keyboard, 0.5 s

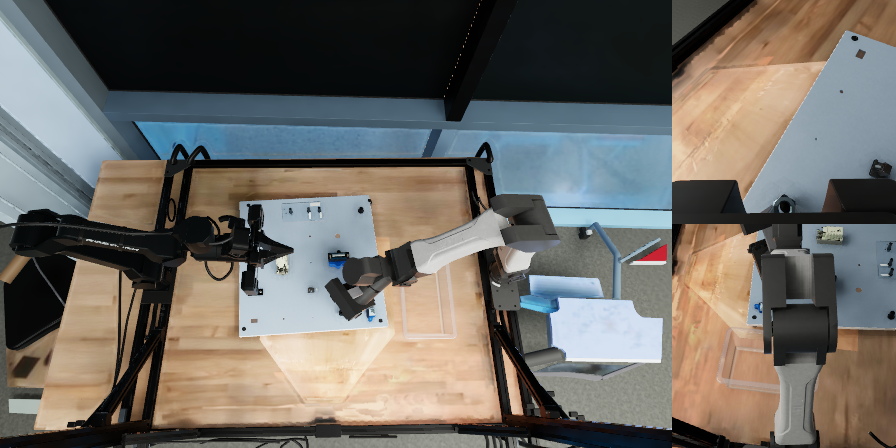R 39 1017 199, -58 71 -40, -57 0 82, 16. Camera 1078, 1 92 39, 100 -1 0

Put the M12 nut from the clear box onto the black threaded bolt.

> d1 f7 w1 l1 x16
